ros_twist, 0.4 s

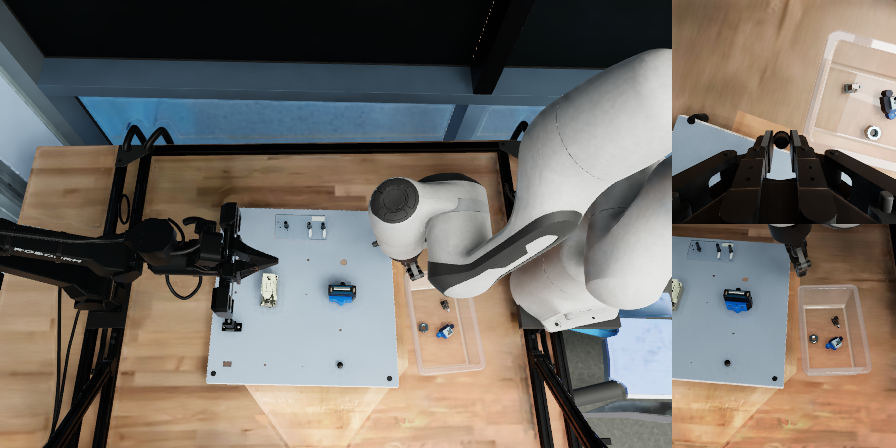R 296 -43 106, -19 -8 -98, -34 94 -1, 15. Camera 449 299 1080, -1 -39 -92, -100 0 1

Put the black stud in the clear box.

twist: {linear: {x: -0.075, y: 0.116, z: -0.006}, angular: {x: 0.00, y: 0.00, z: 0.00}}
gripper: {position: 0.000}
